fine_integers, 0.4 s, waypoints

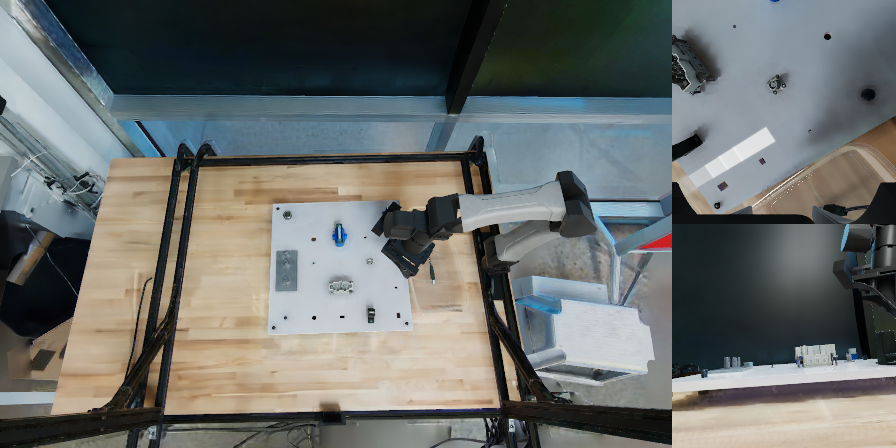R 245 33 107, 24 7 -97, -57 -79 -21, 52. Camera 439 317 1078, 0 -39 -92, -100 2 -1
24476,3304,10710,-28237,9400,-3137,5231

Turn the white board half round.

28226,4501,10248,-28707,1212,-3920,5770
